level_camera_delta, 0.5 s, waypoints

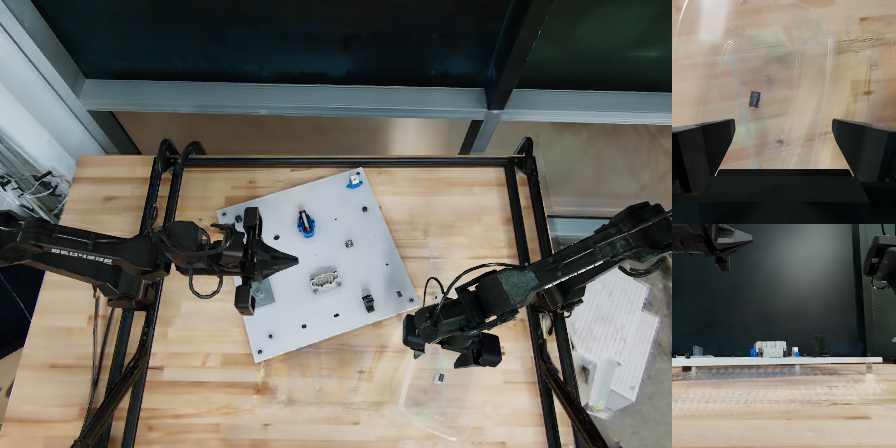R 185 954 145, -24 91 -33, -96 -19 19, 80. Camera 1053, -1 91 42, 100 1 0

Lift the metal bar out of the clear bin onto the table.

R522505493497517479500
